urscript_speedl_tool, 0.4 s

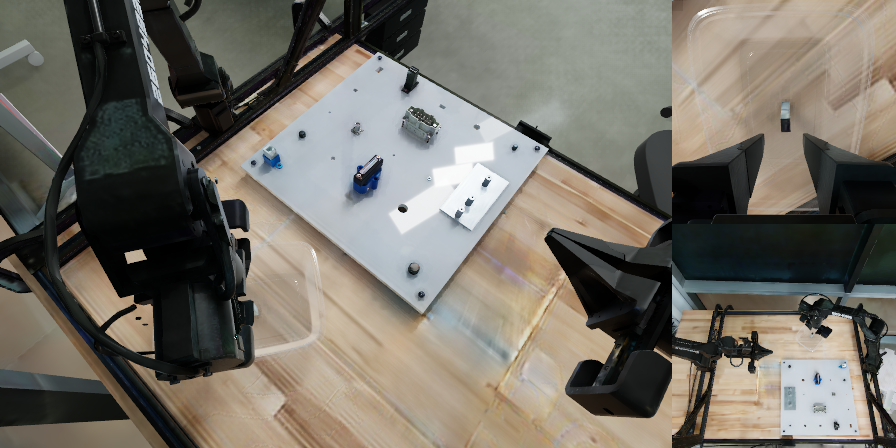R -123 451 126, 0 100 2, 15 2 -99, 34. Camera 536, 0 89 45, 100 0 0

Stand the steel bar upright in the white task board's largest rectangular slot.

speedl(in_tool([-0.008, 0.009, 0.048, 0.00, 0.00, -0.10]), a=5)
rq_move(149)
